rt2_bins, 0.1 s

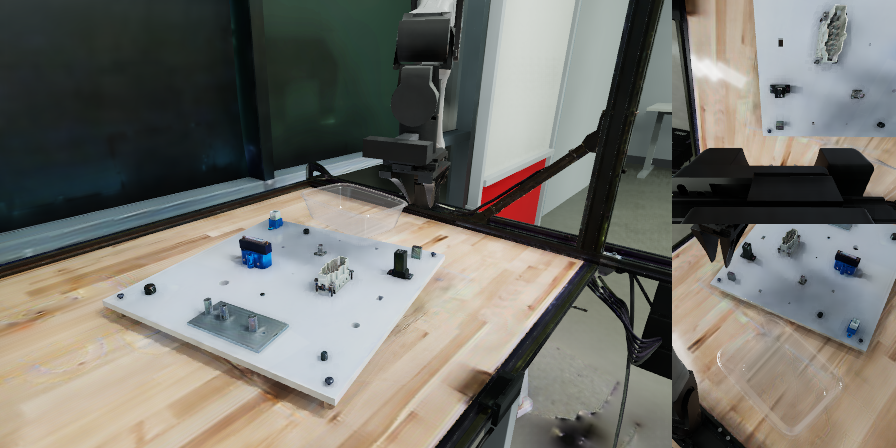R 259 141 127, -2 -1 -100, 24 -97 1, 31. Camera 853 492 345, -69 -63 -36, -68 74 0

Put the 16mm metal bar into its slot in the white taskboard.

1 128 128 128 128 128 128 146
